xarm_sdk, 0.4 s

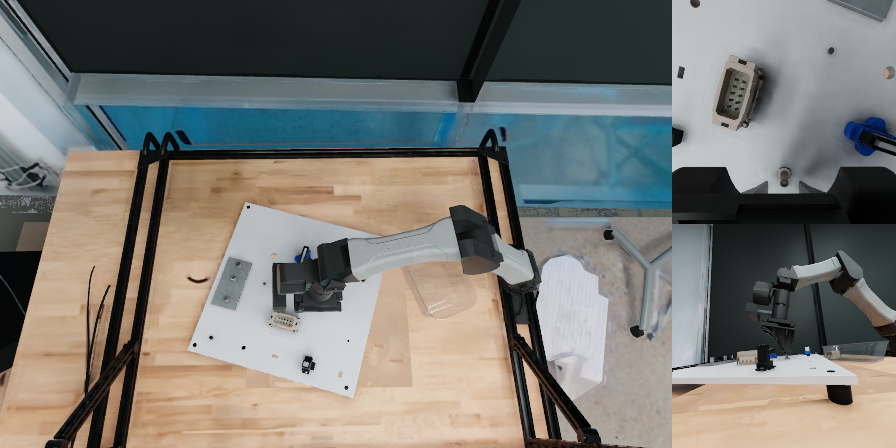R 443 49 54, 20 1 -98, 6 -100 0, 36. Camera 447 301 1057, -1 -40 -92, -100 1 1
arm.set_servo_cartesian([443.4, 48.8, 54.4, 179.7, -11.3, 3.5])
arm.set_gripper_position(416)

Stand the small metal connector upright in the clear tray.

arm.set_servo_cartesian([448.5, 47.7, 45.8, 179.8, -12.1, 3.4])
